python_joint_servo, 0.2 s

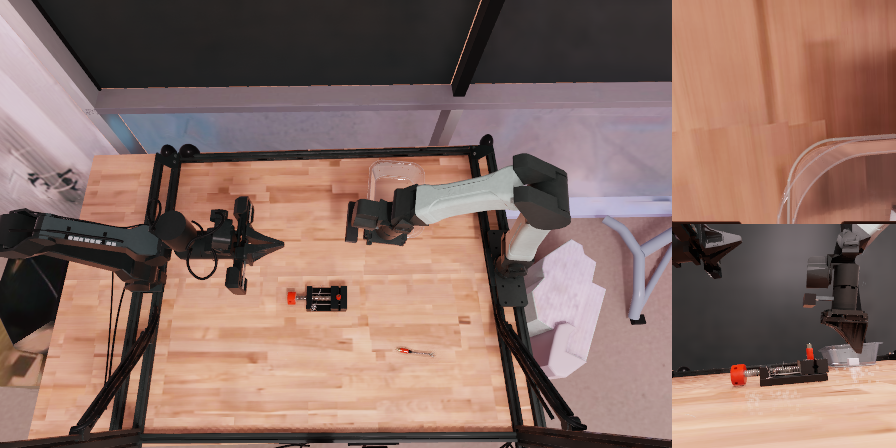R joints -9 100 61 -43 11 -5, 277 -81 49, 12 -22 -97, -11 -97 21, 8. Camera 439 315 1065, -1 -39 -92, -100 2 0
arm.servo_j([-0.158, 1.739, 1.066, -0.745, 0.196, -0.079])
arm.gripper.move(0.008)

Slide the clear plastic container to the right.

arm.servo_j([-0.157, 1.737, 1.073, -0.733, 0.167, -0.082])
arm.gripper.move(0.000)
